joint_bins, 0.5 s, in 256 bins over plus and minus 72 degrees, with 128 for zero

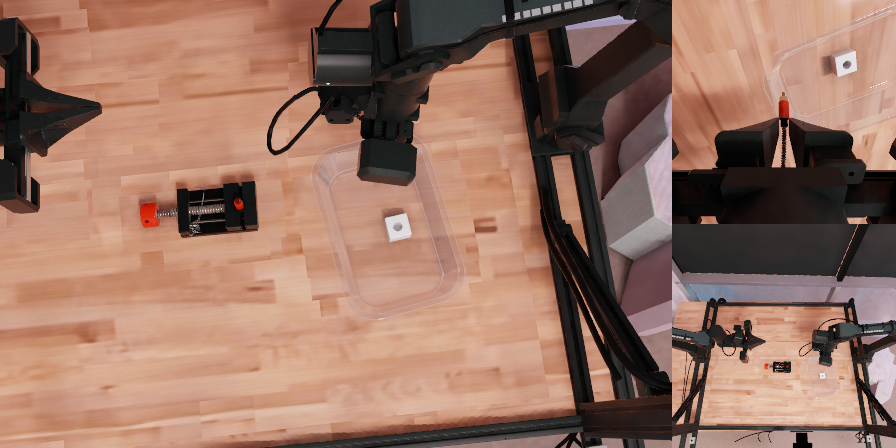R joints -3 77 56 -61 -5 9, 242 4 105, 15 9 -99, 19 97 11, 10. Camera 336 342 1095, -3 -23 -97, -99 11 0

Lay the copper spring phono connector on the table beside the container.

105 188 169 92 128 127 0
